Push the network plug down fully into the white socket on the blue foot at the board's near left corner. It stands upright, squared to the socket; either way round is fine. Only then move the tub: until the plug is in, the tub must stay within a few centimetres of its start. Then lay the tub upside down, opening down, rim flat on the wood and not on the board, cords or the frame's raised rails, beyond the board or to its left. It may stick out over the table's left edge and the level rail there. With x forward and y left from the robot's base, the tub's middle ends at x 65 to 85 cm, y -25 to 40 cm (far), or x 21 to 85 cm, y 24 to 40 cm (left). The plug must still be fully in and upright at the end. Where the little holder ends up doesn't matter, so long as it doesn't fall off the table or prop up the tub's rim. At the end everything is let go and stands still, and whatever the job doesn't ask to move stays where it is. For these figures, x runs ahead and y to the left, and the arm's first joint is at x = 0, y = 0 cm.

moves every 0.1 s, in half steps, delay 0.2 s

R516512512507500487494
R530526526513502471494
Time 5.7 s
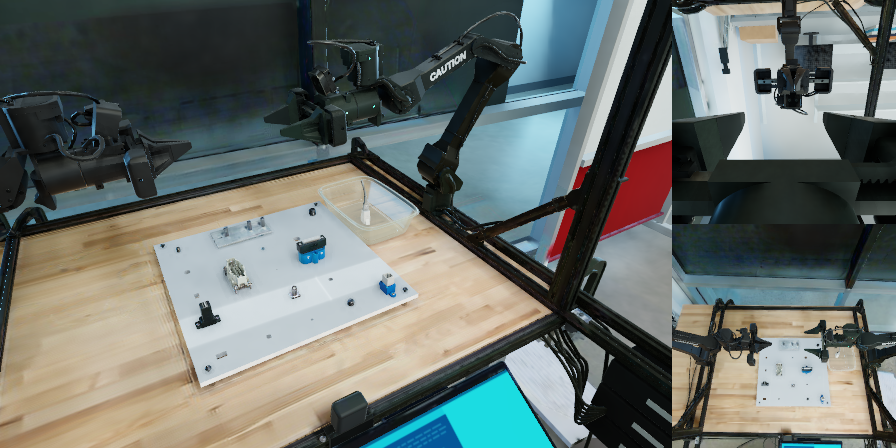C532 R473561428412508453547497412080

R541534533517502464489
R542538531516502463493
R542534531516502466490
R542534531516502466493
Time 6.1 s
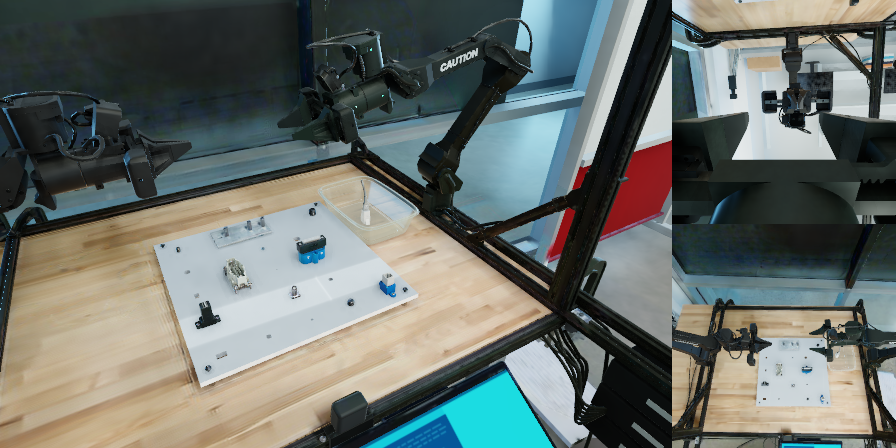C532 R480566434416530456545495411069

R542536531516502466490
R541536533516502466493
R542536531517500464491
R540536530517500464494
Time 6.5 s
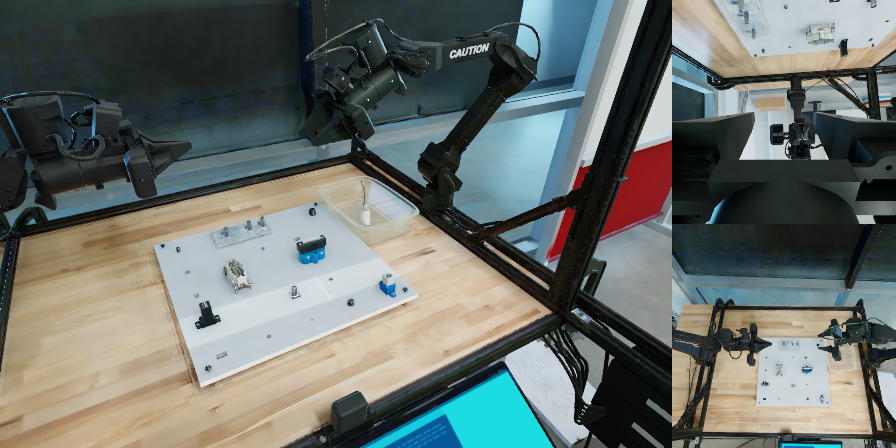C532 R489573441425554462542495409057

R540538530516502466491
R539538531516502466494
R539540531517502464492
R539540529517502464495
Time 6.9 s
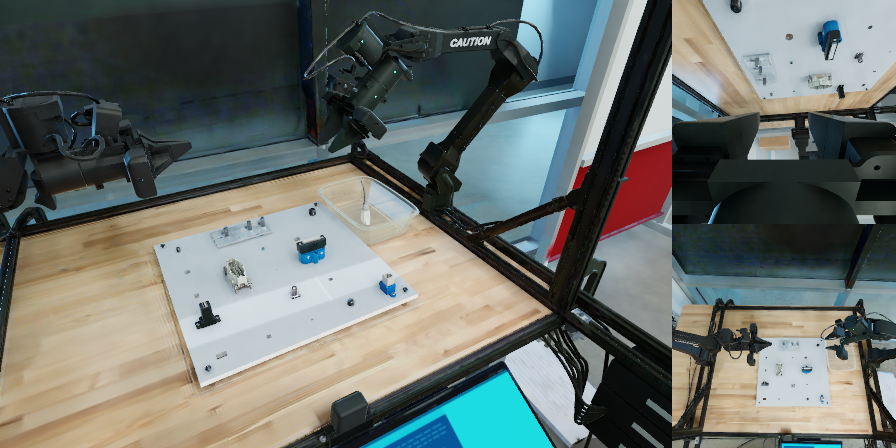C532 R497580447440574470540495408047

R539540529516502466493
R538538530516502466495
R538540530516502463494
R536542529516502463500
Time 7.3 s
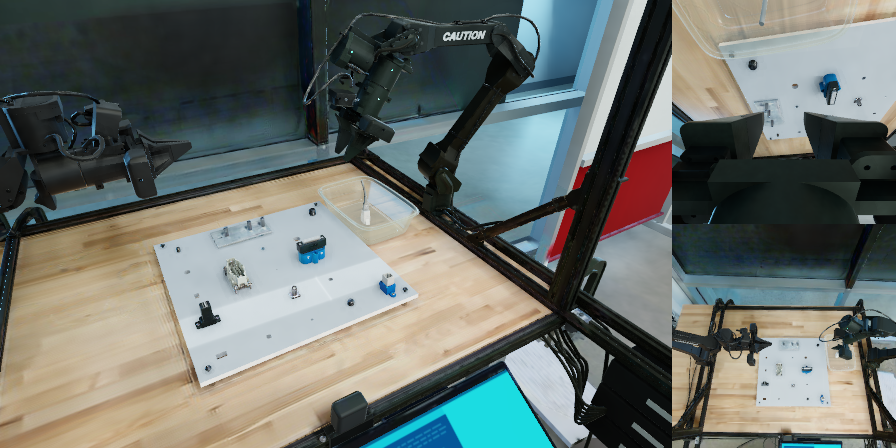C532 R505587453460589480537496407038

R532540525515502467500
R527534520513502474500
R523528516511502477500
R513516510507500487500
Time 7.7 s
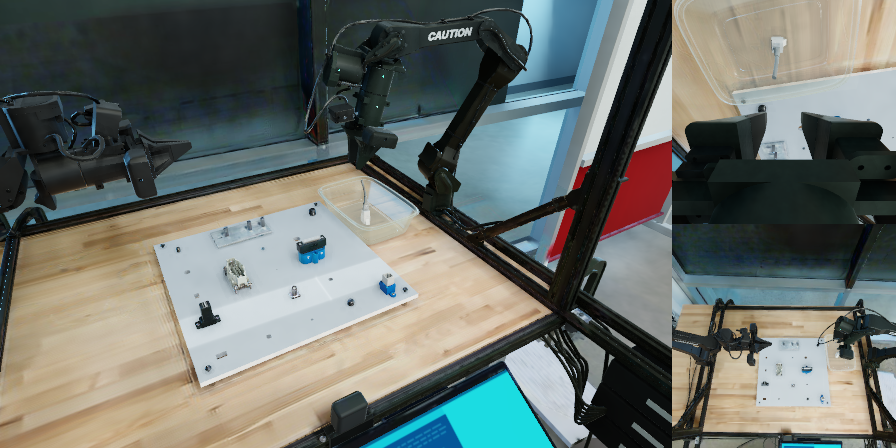C532 R511594458481598490535497406035

R510514507504500490500
R510516507504500490500
R510516507504500487500
R509514505504500490500
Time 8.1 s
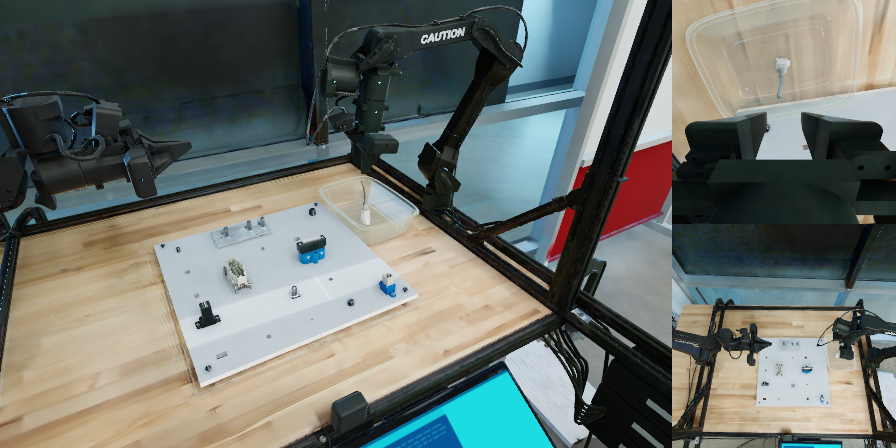C532 R514598460489599494535498406035

R507512504504500490500
R506510505504502493500
R506510505504502493500
R509510505503500491500
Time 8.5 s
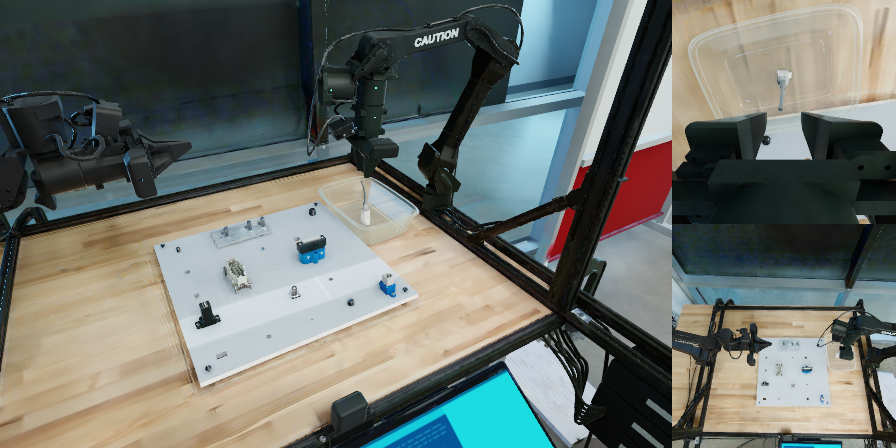C532 R515600461495600497535498406035

R506508503
R501504501
hold
hold
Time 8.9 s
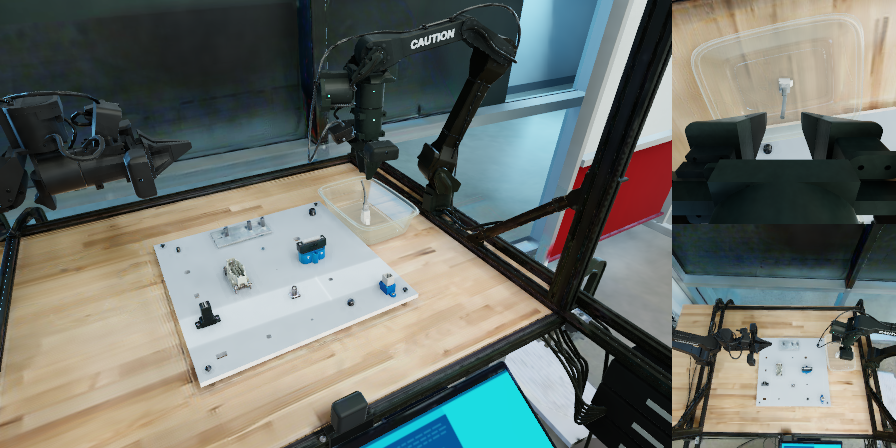C532 R516601461499600498534499406035

hold
R501530499500500500493
R504554498500498497493
R506554500500498497495
R500544500500498500495
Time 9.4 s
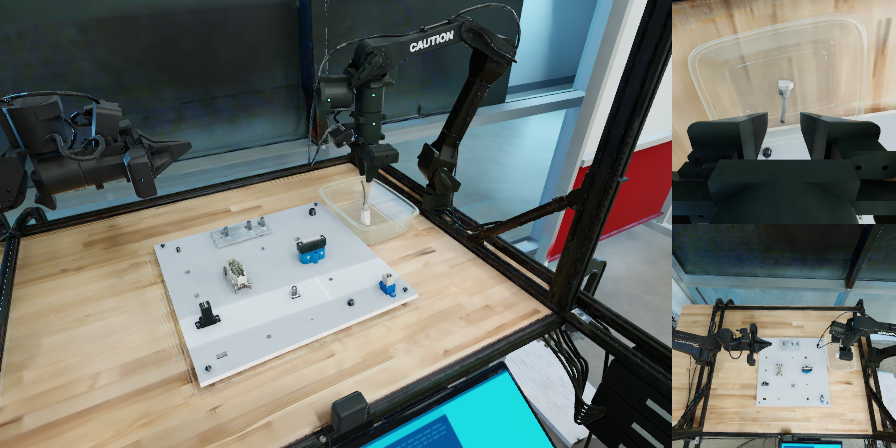C532 R516606461499600498535499406029

R500538500500500500495
R500532500
R500526500
R500520500
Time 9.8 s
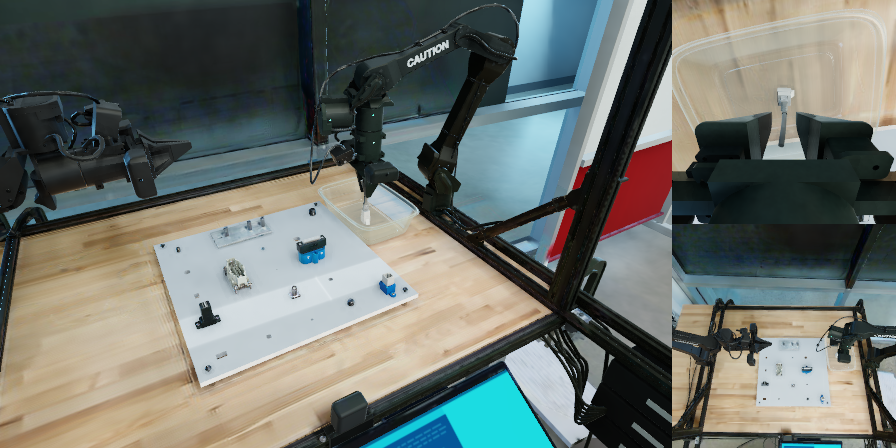C532 R517614462500600498535499406024

R500518500
R500512500
R500512500
R500512500
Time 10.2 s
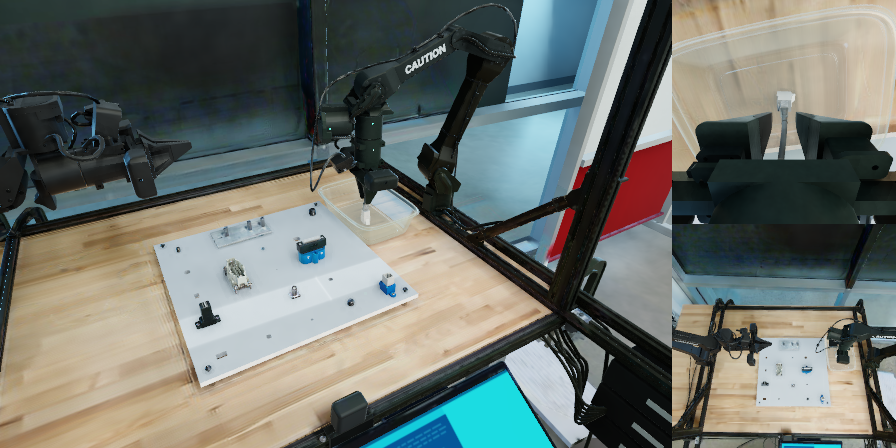C532 R517617461499600498535499406024

R500512500
R501512501
R501508501500500500477
R503504500500500500477
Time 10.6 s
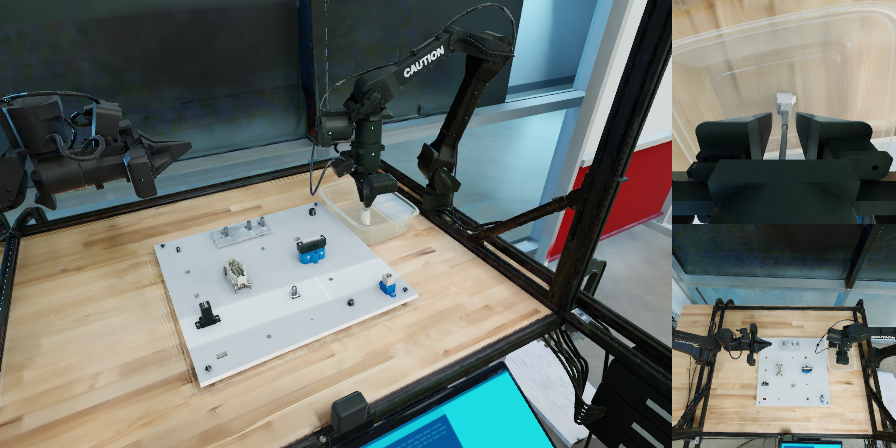C532 R517620461499600498535499406024

R501500499500500500488
R500500500501500499493
R500500500501500499493
R500500500500500500493
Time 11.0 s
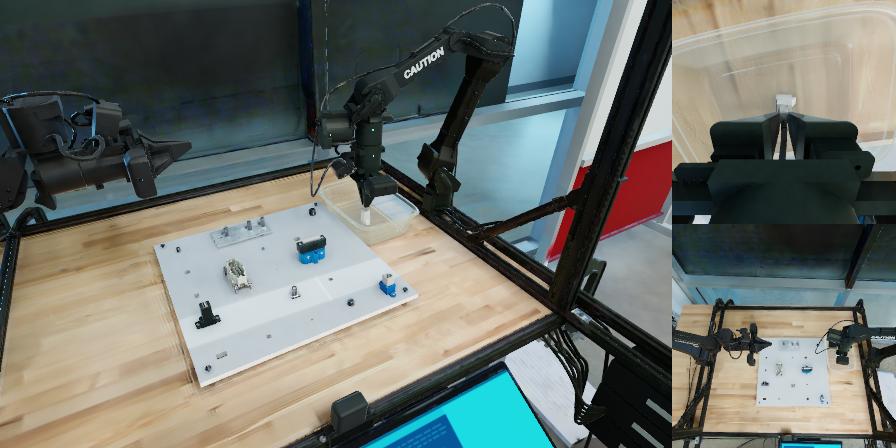C532 R517620461499600498535499406008

hold
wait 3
R500484500
R500468500
R502438480496498502493
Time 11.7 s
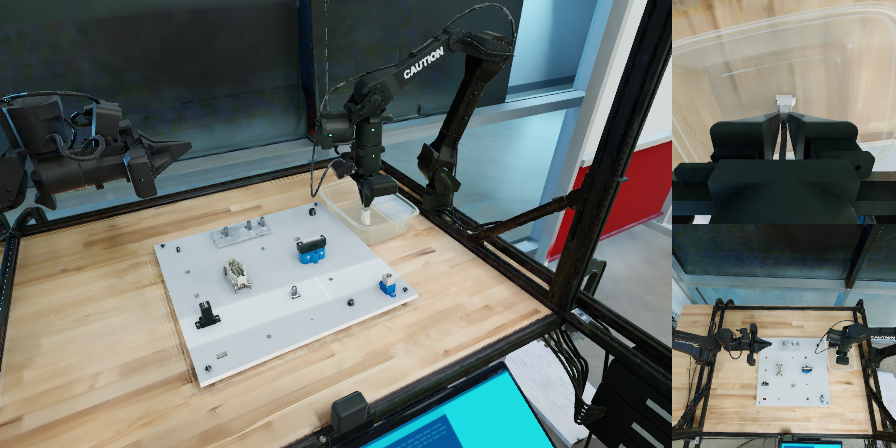C532 R516619461499600498535499406008

R506422462493496502493
R508438442493496502493
R507464432492496503493
R506476426490496505493
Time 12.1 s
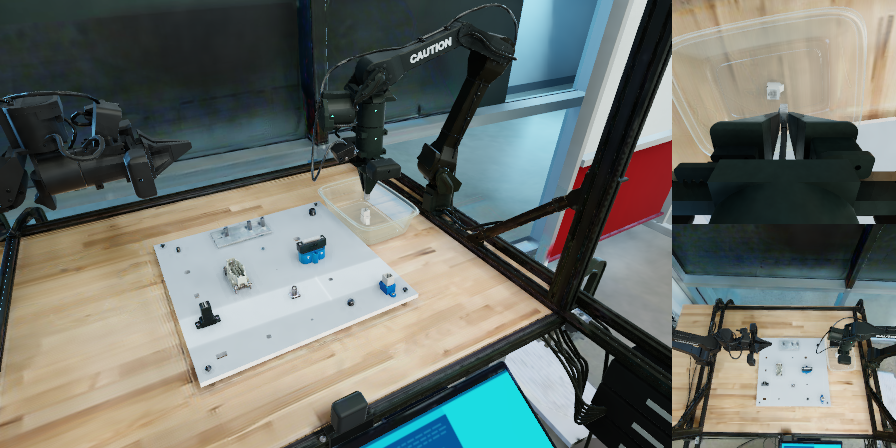C532 R518607455499600496537496407008

R504484452492496503493
R504492452493496502493
R504496438490496502493
R508496422489494503493
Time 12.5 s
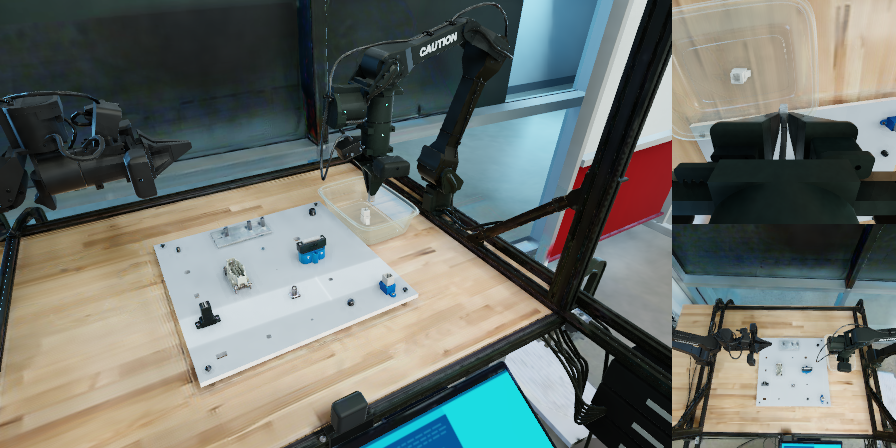C532 R518604444497600491540493409008

R504496449492498503493
R504498449492496503493
R504498438490494502493
R508496422489492503493
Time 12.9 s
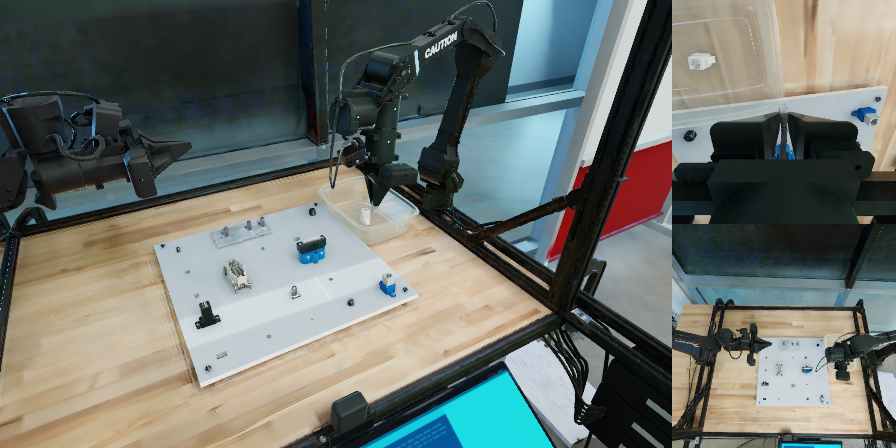C532 R519603432495599485543488410008

R504498449492496503493
R506498450492496503493
R505498439492496503493
R508496422489492503493
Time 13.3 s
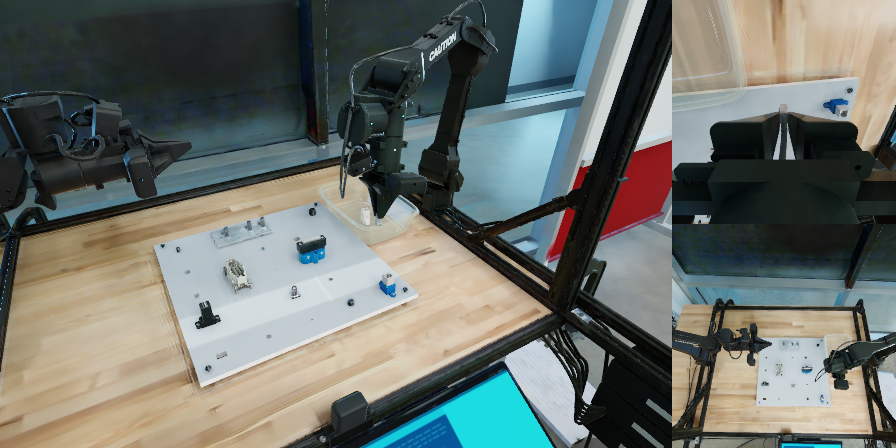C532 R520603420494597478546484413008

R503496448492496503493
R504504452493496502493
R504508449493496502493
R506508447493496502493
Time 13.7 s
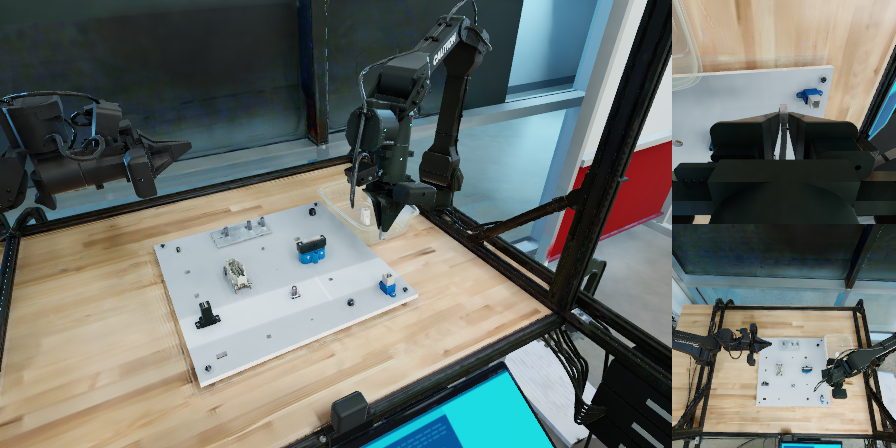C532 R521604408493596473550480416008

R504506457494498503493
R502506469496498502493
R502508477
R501508482
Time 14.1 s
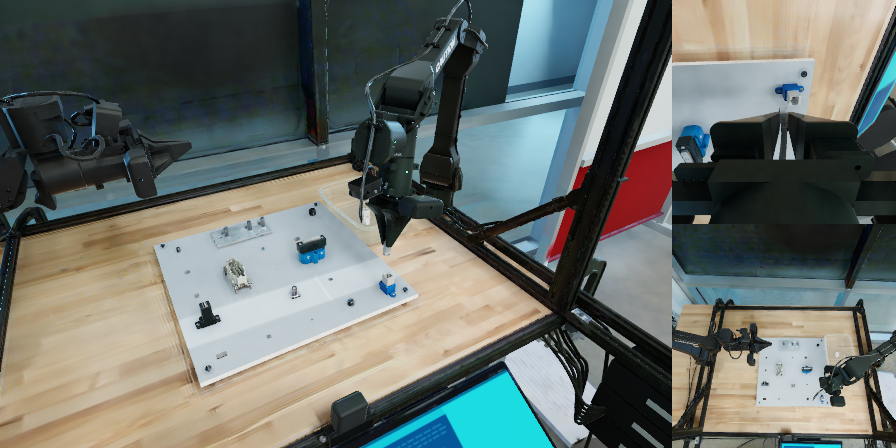C532 R523606400492595469552477417008

R501510484
R500508486
R500506489
R501506490
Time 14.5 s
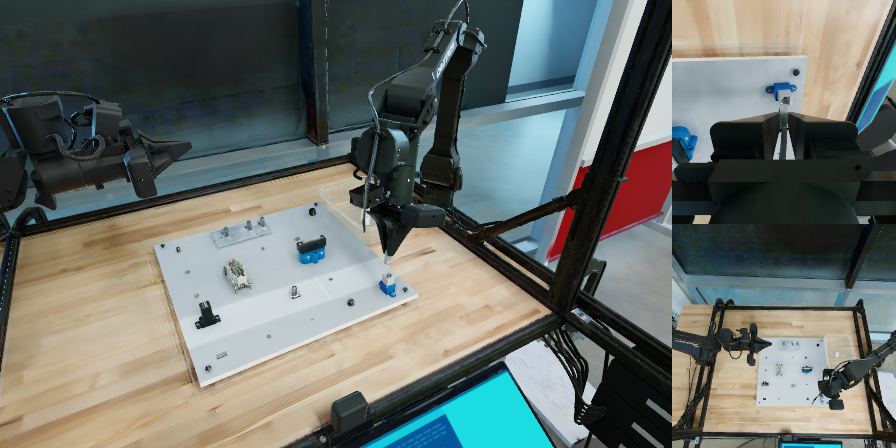C532 R523608397492594468552477418008

R501506490499500501493
R501506490
R500506494
hold
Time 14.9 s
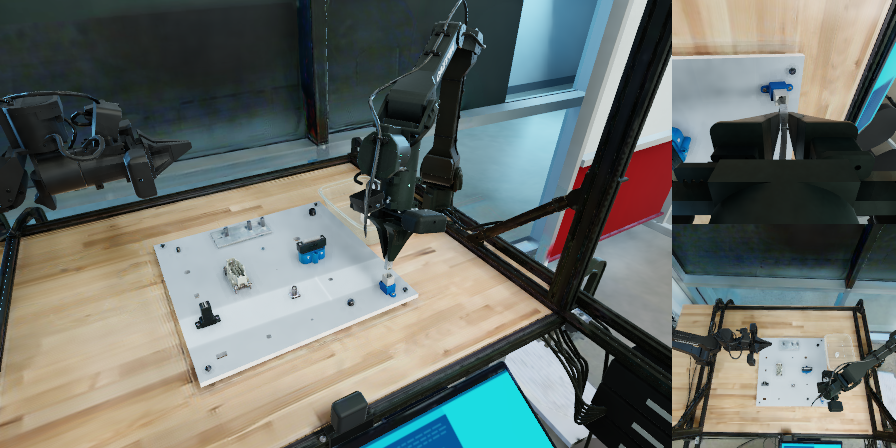C532 R523609395491594467552476418008

hold
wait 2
R501506499
R501516501501500499493
R501520501
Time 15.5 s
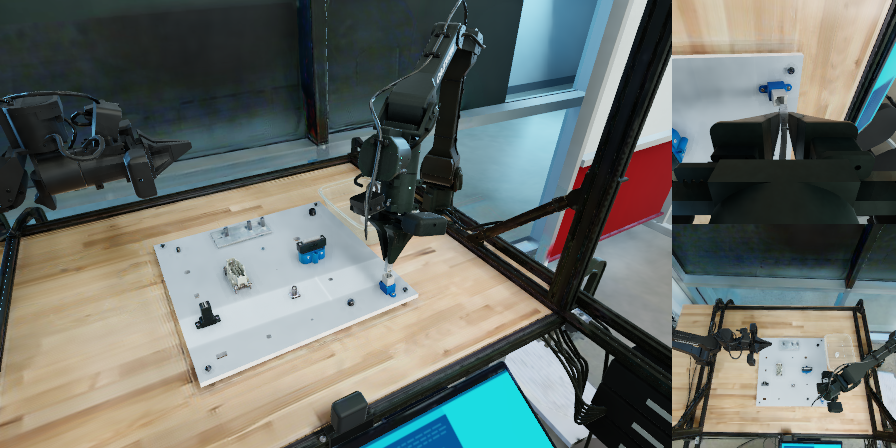C532 R523609394491594467552476418008

R500518500
R502512504
R503510508
R505508513
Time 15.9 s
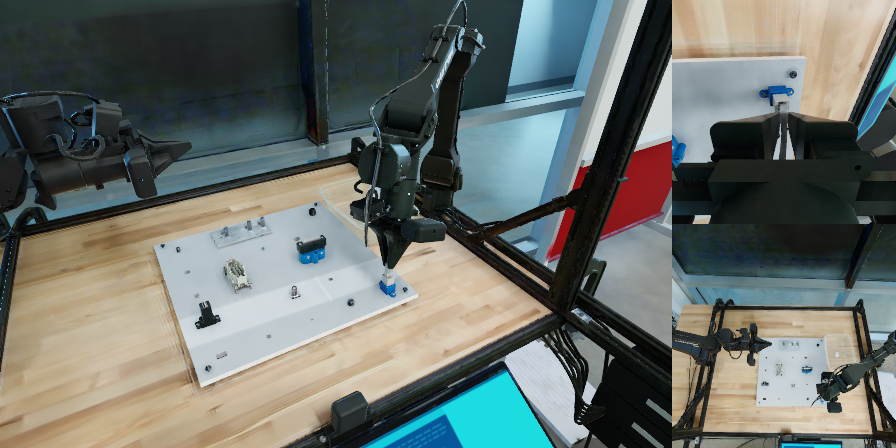C532 R523612394491594467552476418008

R506508514
R505508510517502494493
R501504501529504492493
R501502499538504492493
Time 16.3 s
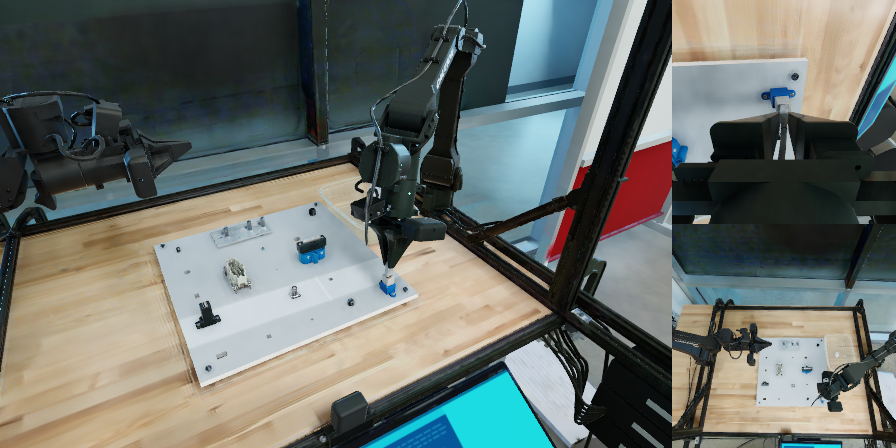C532 R523613395492595469552477417008

R500504497538502492493
R501506496530500495493
R501506496523500497493
R500504497513500498493
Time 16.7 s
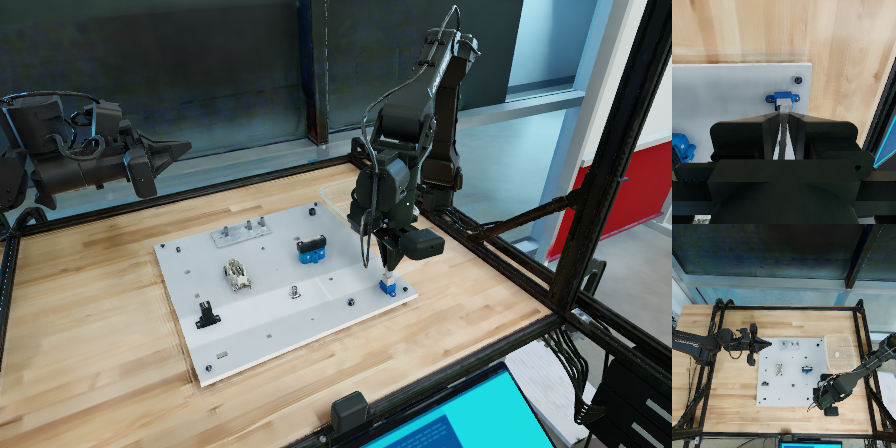C532 R523613394497600493550496413008

R497502494
R500502500
hold
hold
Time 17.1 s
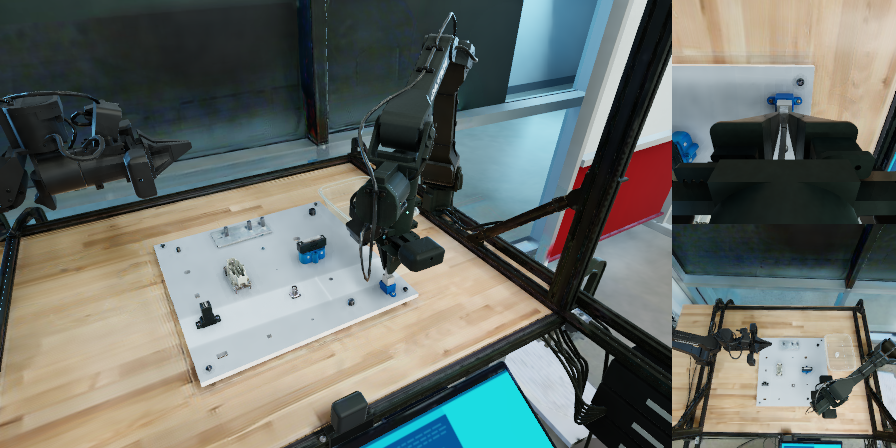C532 R523614394497600499550501413008

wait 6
R500504500
R500510500
R500508500
R500510500
R500512500
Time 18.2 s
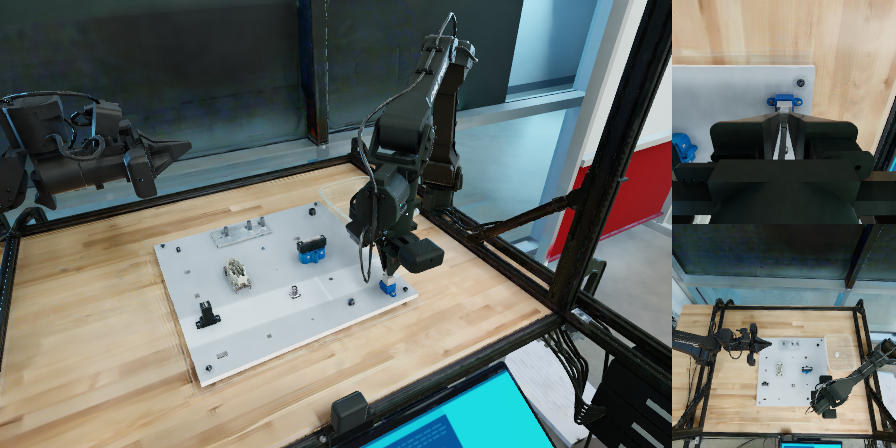C532 R523615394497600499550501413008

R500510500
R500502500
R501498501
R501498501501500499525
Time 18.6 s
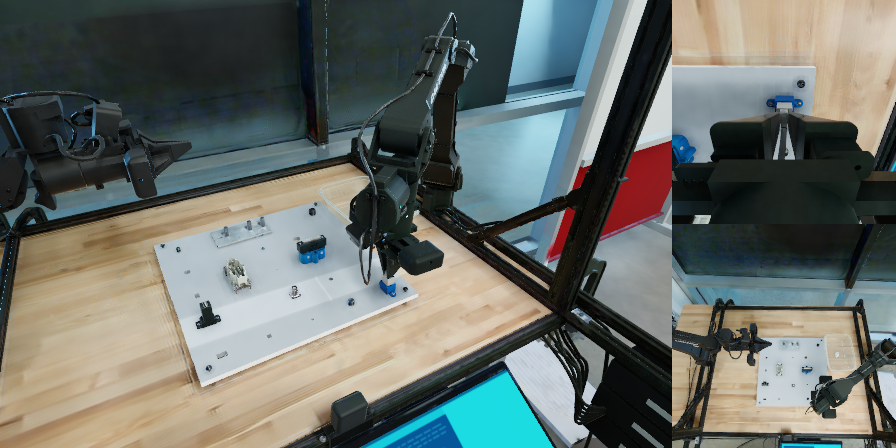C532 R523616394497600499550500413008

R500500500500500500525
R500500500500500500520
hold
hold
